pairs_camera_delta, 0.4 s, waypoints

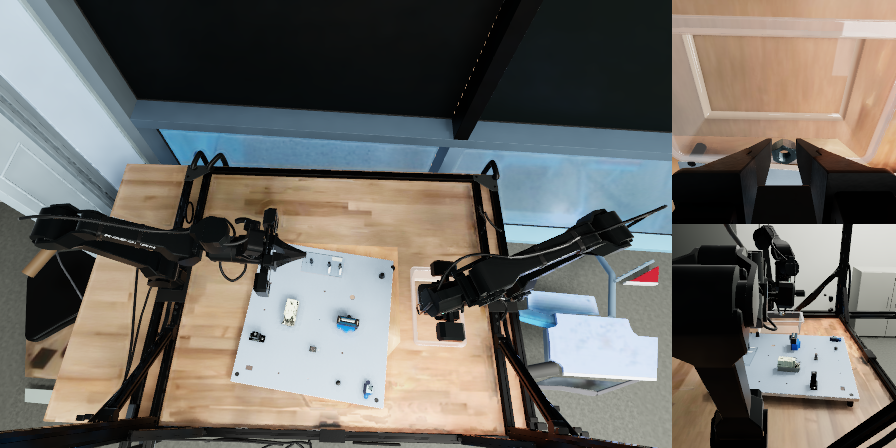R 248 208 939, -22 41 89, -2 91 -42, 18. Camera 1026, 2 -43 -90

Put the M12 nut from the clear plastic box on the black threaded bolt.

position x=-60 y=+27 z=-36 rotation rx=+0.3 ry=-9.3 rz=-19.1 grip=-18
